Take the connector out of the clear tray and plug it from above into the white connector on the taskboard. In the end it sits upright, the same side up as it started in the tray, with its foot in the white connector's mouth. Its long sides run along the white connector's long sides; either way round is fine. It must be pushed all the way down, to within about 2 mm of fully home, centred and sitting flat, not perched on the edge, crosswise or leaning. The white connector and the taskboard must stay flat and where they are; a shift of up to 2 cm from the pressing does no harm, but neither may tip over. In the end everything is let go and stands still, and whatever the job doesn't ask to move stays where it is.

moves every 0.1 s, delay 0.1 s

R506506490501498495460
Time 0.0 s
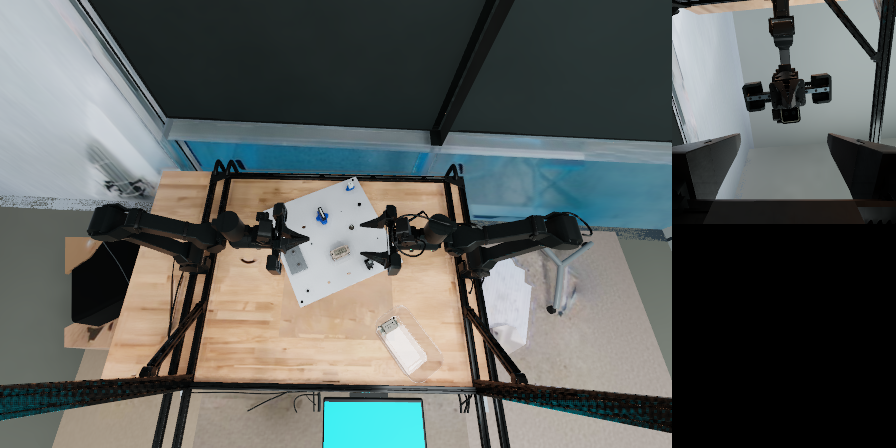C565 R521692327400501505495491401080

R511511480503496491460
R515516473504493488473
R516517473504493487493
R513515476503495489500
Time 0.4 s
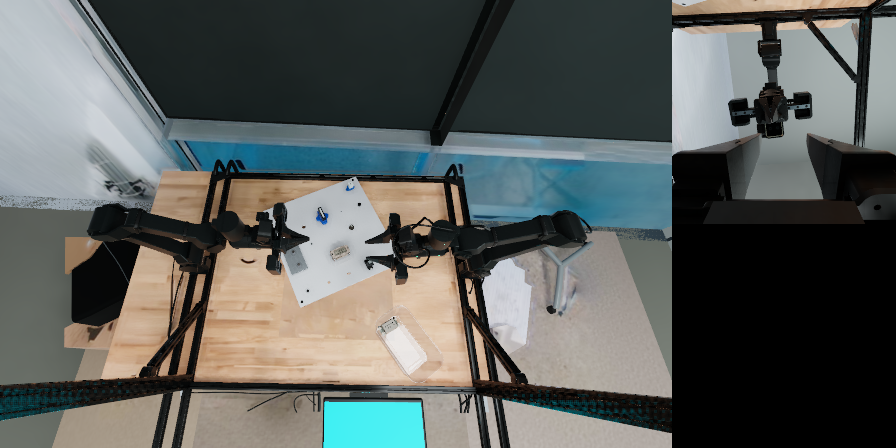C565 R526697319401514498501494400041

R513515476504495489500
R515518475504494488500
R513516478504494489500
R513517478504495489500
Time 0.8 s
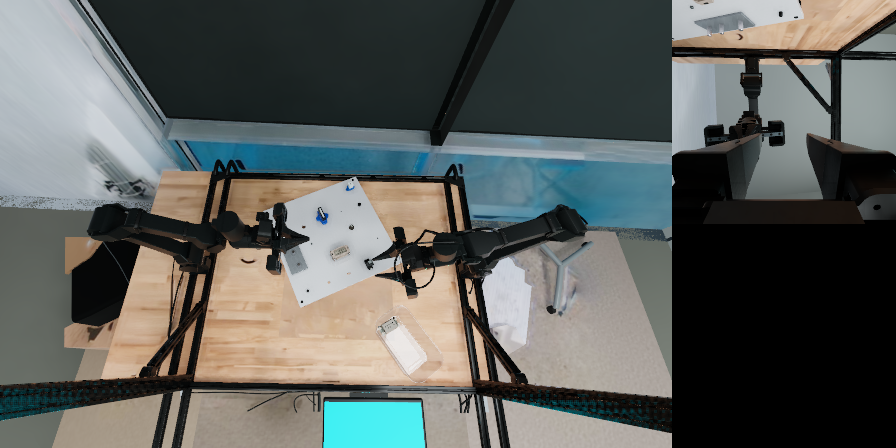C565 R531702310404528492507498400041

R514519476504495488500
R513518478503495489500
R513518479503495489500
R514522476504494487500
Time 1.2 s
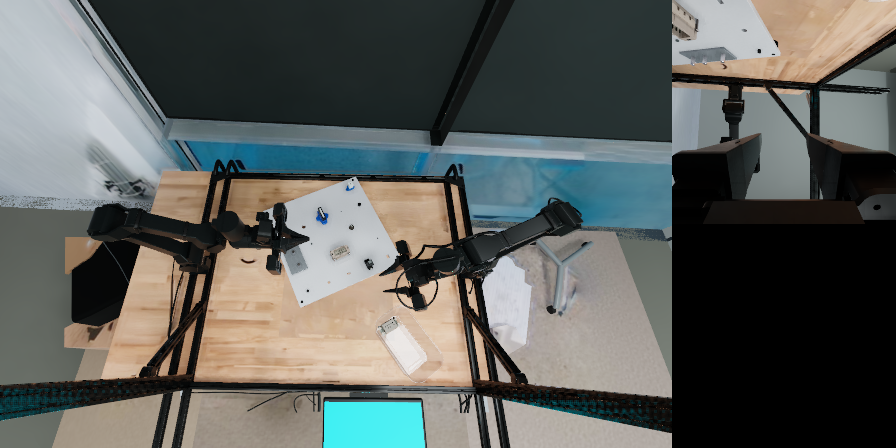C565 R536710299411544486516502401041

R512520479504494488500
R512521481503494489500
R513525479504494488500
R512523480504495489500
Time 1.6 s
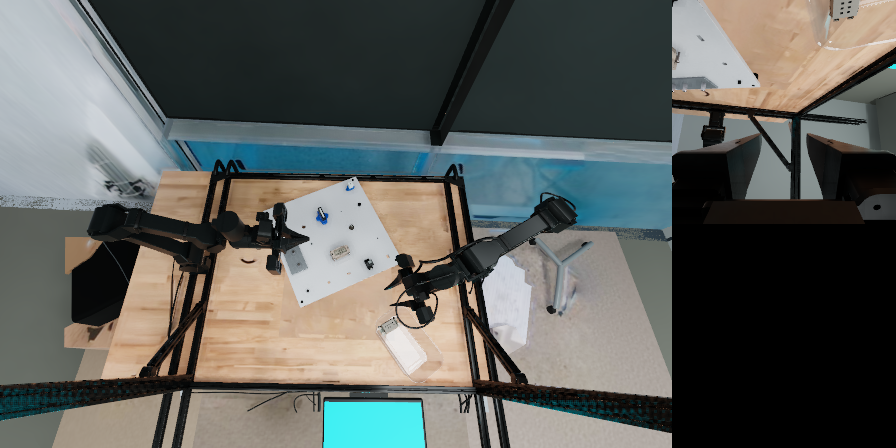C565 R541718291421559482525503403041

R510523483504495488500
R511528483504494487500
R510526485503495489500
R508525488503495490500
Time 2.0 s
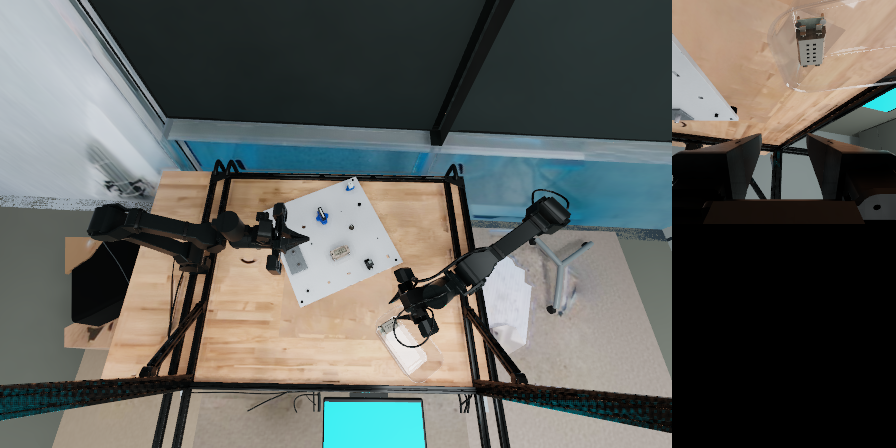C565 R546728284434572479533503406041

R505524490503495490500
R505522492503496491500
R505518493502497493500
R503512496501498496500
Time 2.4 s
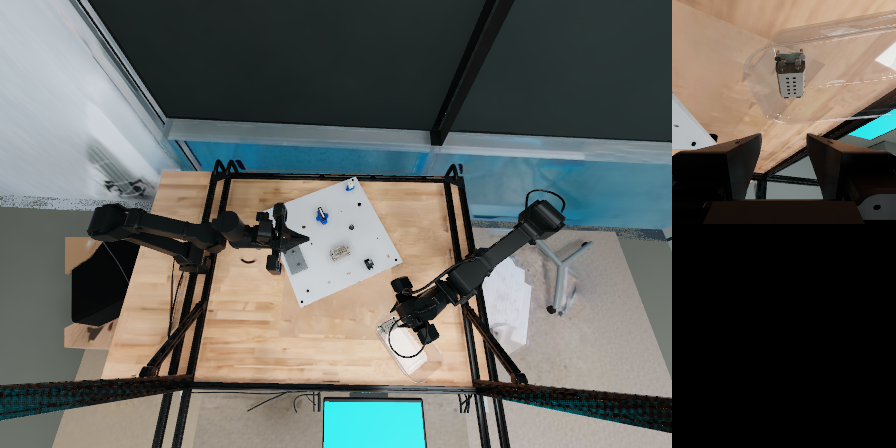C565 R548737280445581478538501408041

R502511498501498496500
R501511499502498496500
R501509499501498497500
R501507499501499497500
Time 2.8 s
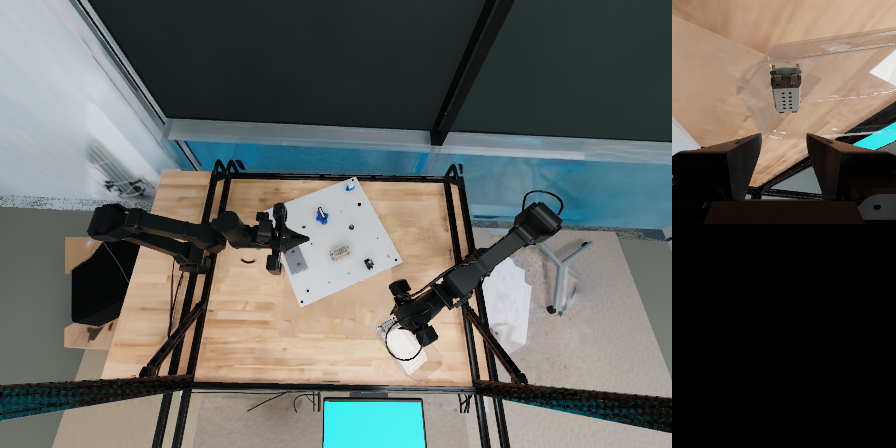C565 R549741279449584478540501408041

R501508500501499497500
R500507500501499497500
R501507499501499497500
R501506499
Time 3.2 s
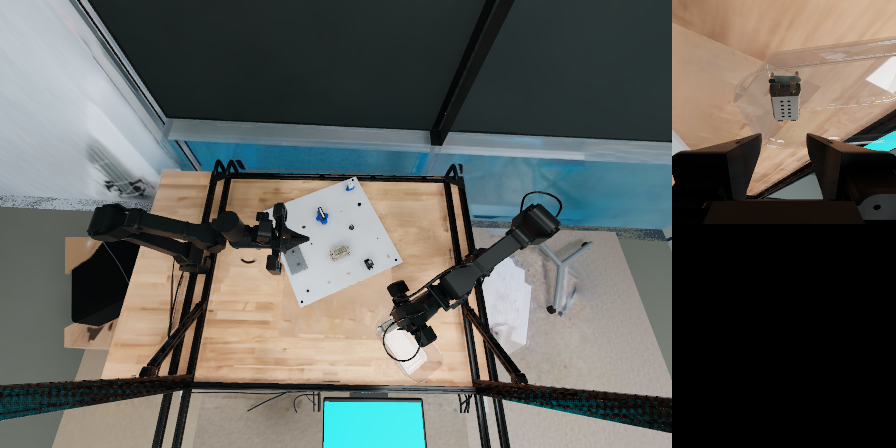C565 R549743279453586478542500409041

R501504500
R501502500
hold
hold
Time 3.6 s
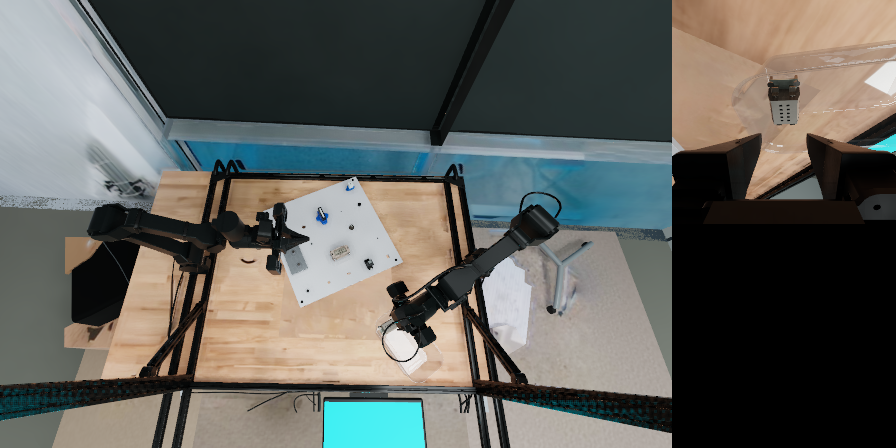C565 R549744279454586478542500409041

R499507499501499500500
R497513497
R497516497
R497515498
R498511499
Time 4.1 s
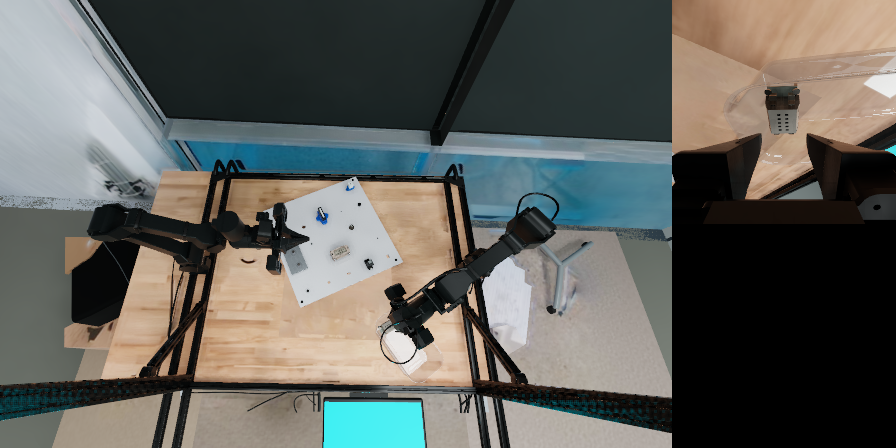C565 R548749278454586478543500410041

R499509500
R499508499
R499507499
R499506499
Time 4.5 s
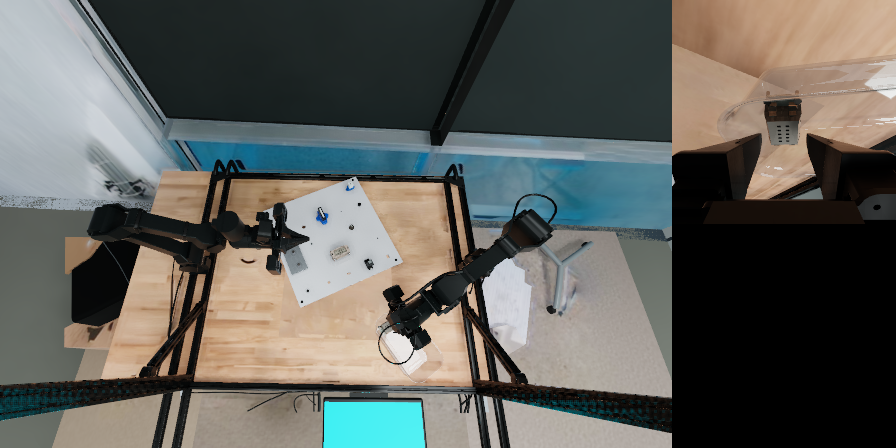C565 R548753277454586479543500410041

R499506499
R499506499
R499506499
R500504500500500499460
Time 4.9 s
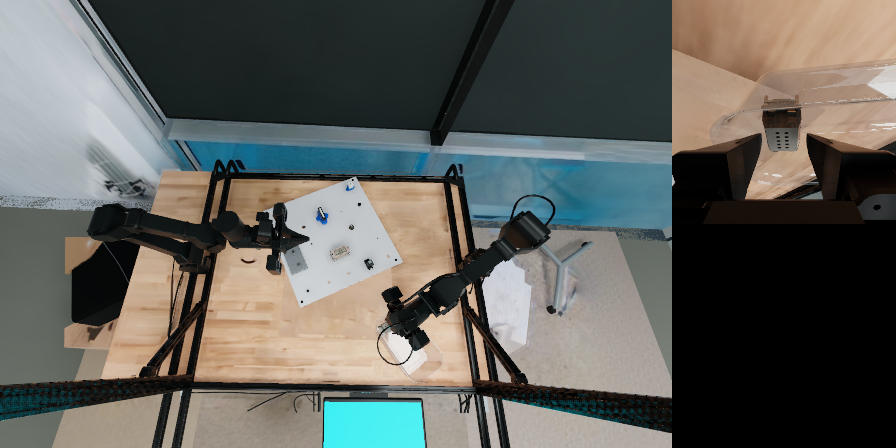C565 R547755277454586478543500410041

R500503500500499499460
R500501500500499500468
R501501501500500500468
R501502501500501500468
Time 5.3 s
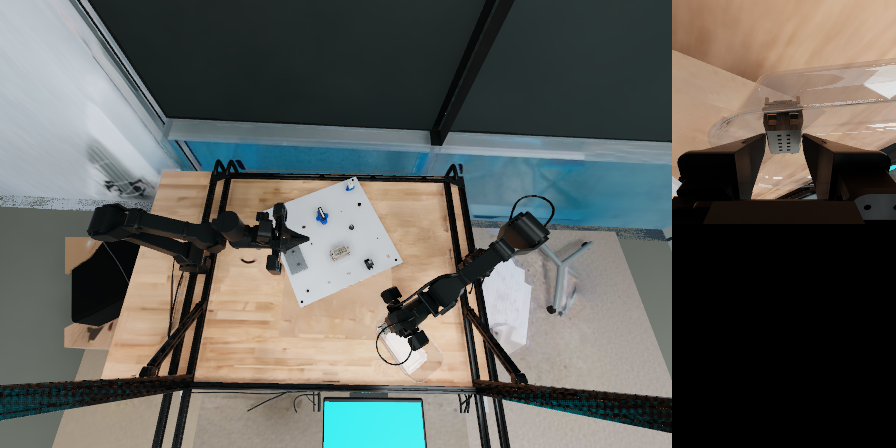C565 R547755277454586478544500410033

hold
hold
hold
hold
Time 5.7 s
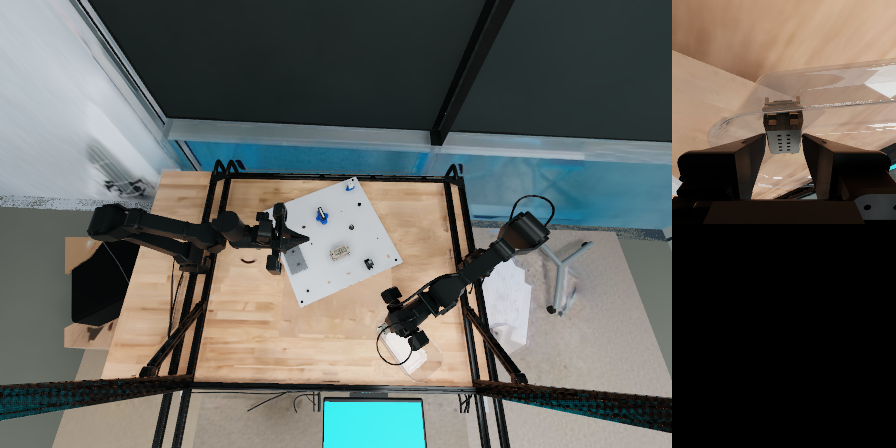C565 R547755277454586478543500410033

R501484500
R500465500
R494454507
R488452514
R484464522
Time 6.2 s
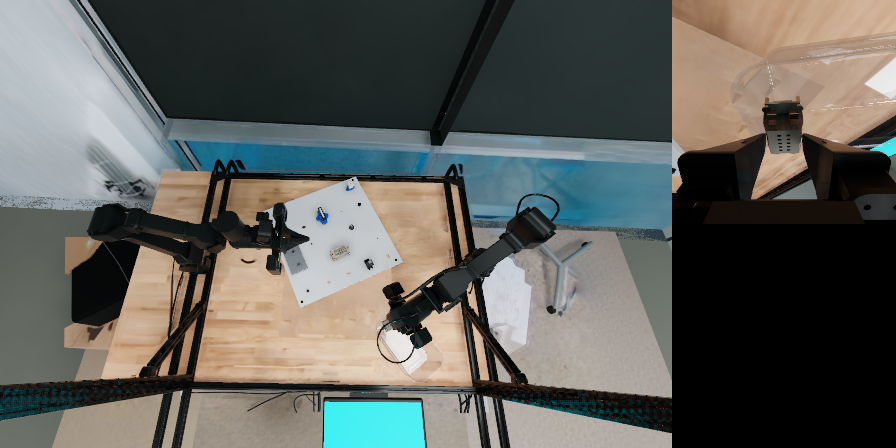C565 R546743279455587479542500409033

R483476525
R482482525500501501490
R481485526
R480490528500502501490
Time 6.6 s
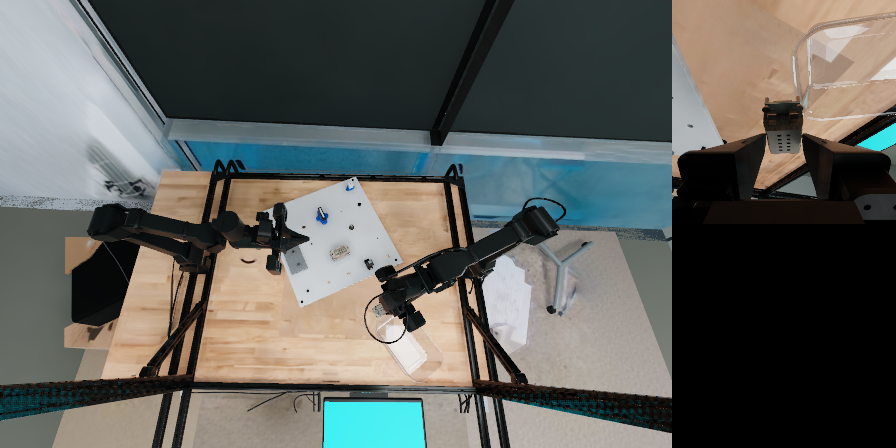C565 R539734289454586479542500409033

R481492528
R481493527
R480495529500501500490
R479495528
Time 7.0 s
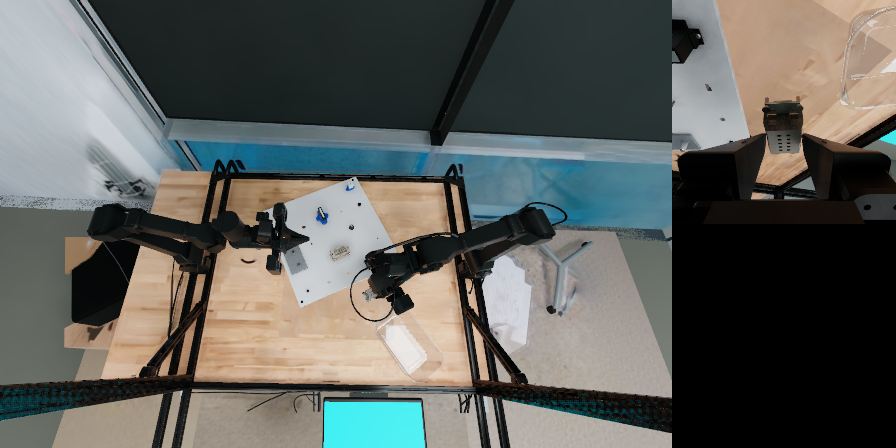C565 R532732301454586480540500409033

R480497528500501501490
R479499529500501502490
R480499528
R480500528500501501490
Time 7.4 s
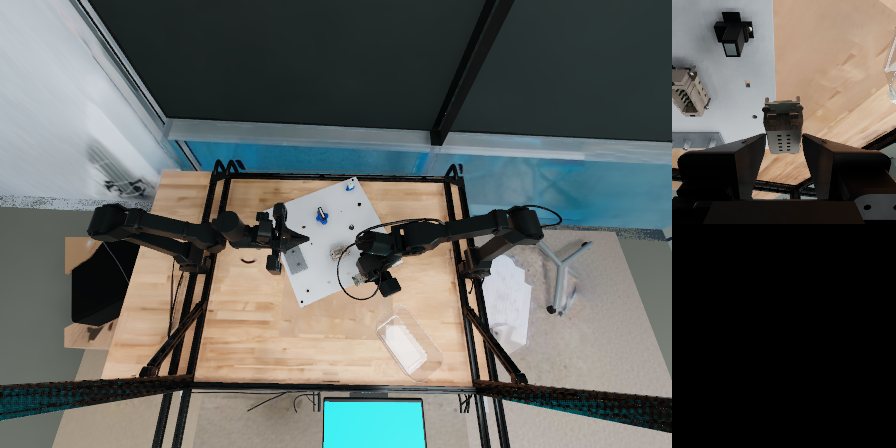C565 R525732313454586480539500408033

R479501529501501501490
R480502528
R480503528500501501490
R482505525
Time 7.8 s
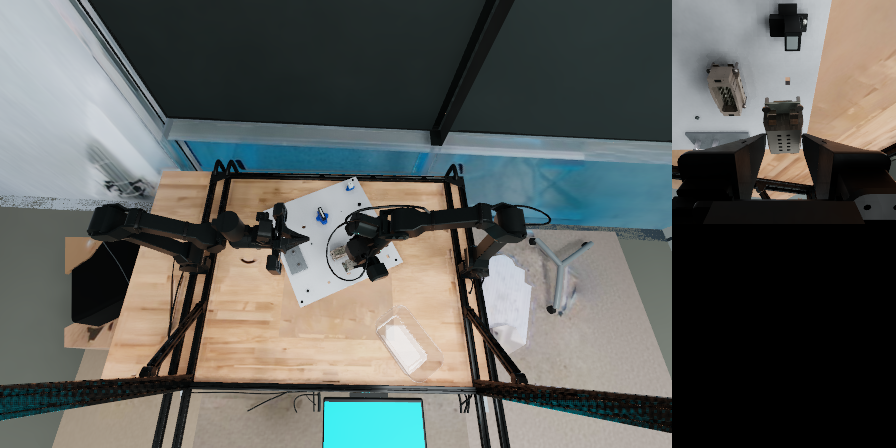C565 R518733324453586481537500407033

R485503521500501501490
R488502517
R492501510
R493501509
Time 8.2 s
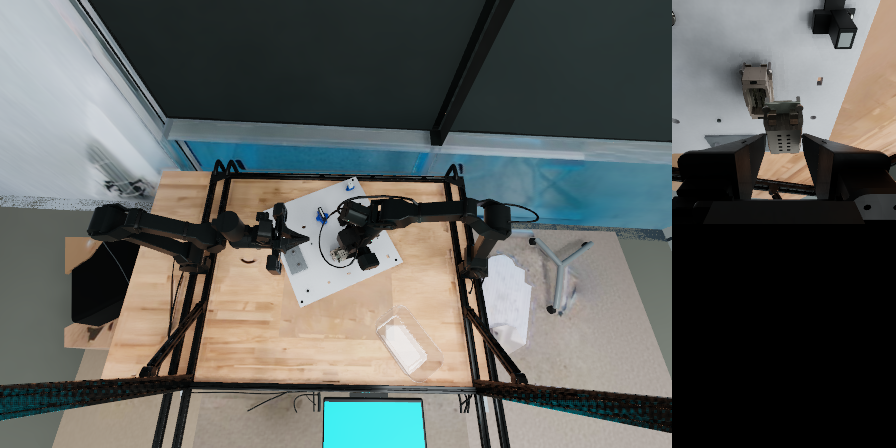C565 R513735332453586481536500407033

R493501508
R493501507
R494500506
R495499505
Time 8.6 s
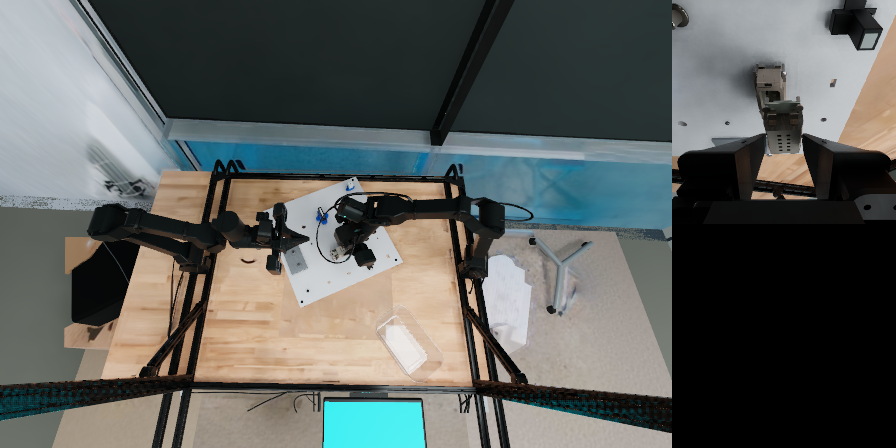C565 R511737335453586481536499407033

R496500505
R496500506
R496500505
R496499503
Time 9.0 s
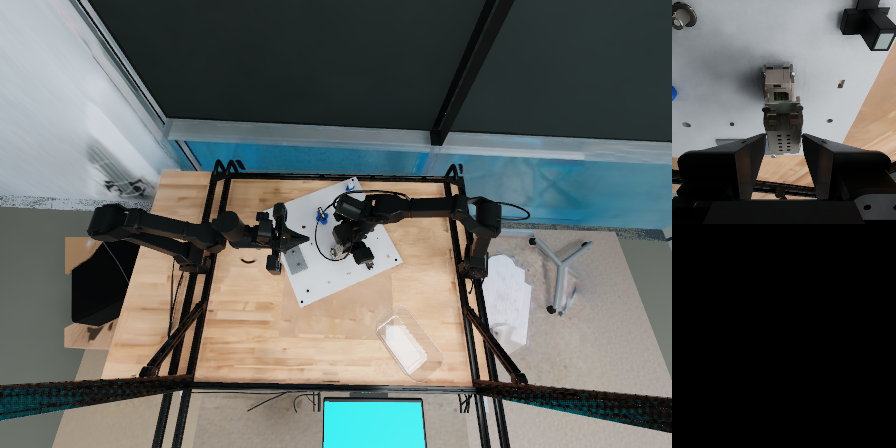C565 R510738337453586481536499407033

R497498500
R498498501
R499498500
R498498500
R498498499
R499498501
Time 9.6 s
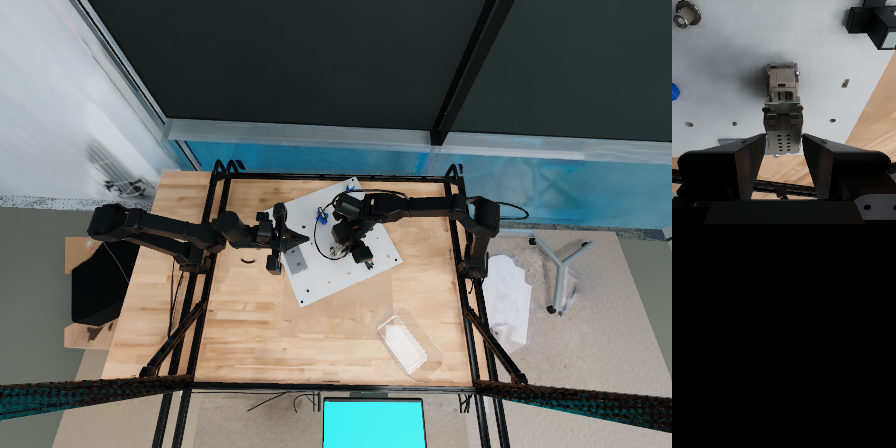C565 R509738338453586481536500407033

hold
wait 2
R500502499500501500490
R500505501
R500506501
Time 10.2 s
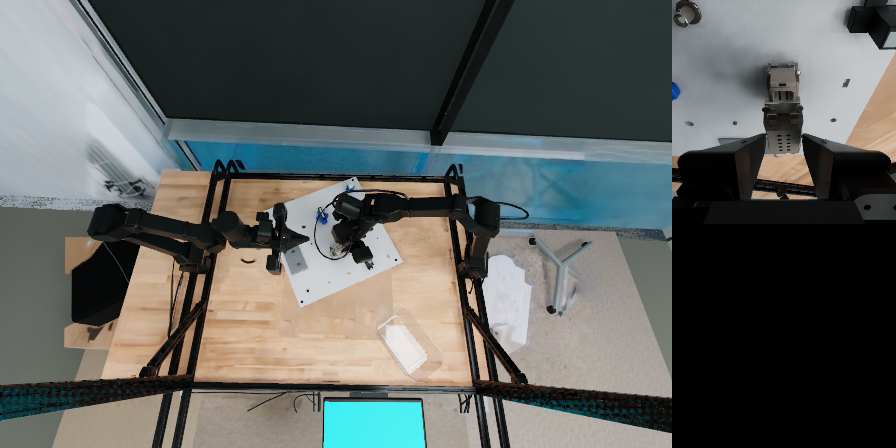C565 R509738338452586481536500407033

R500507501
R500507500
R500507500
R499507500
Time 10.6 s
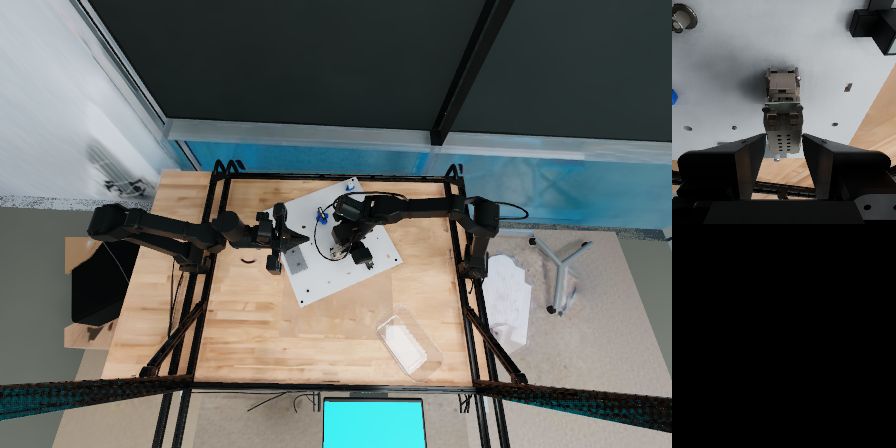C565 R509740338452586482536500407033

R500507501
R500506501
R500506500
R500506500
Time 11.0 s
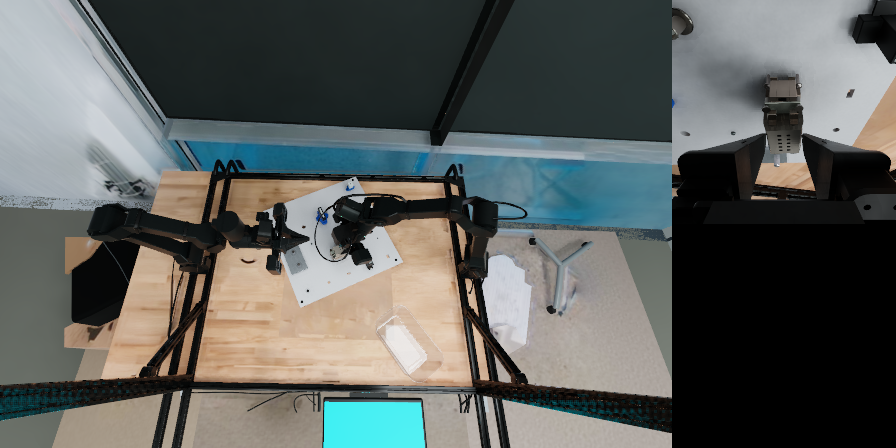C565 R509743338452586482536500407033

R500505500
R500503501
R500502501
R501502500
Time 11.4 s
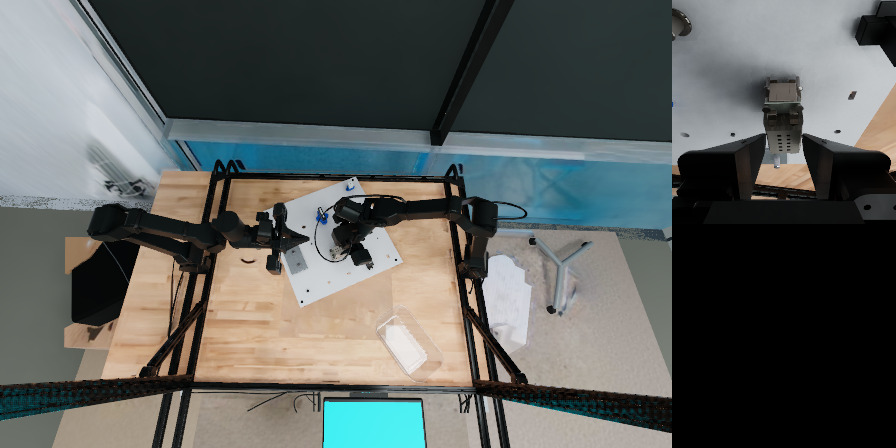C565 R509744338452586482536500407033

R500502500
R501503500
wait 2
R500501500500500500516
R501502501500501500516
R500501500500500500514
hold
R499497500
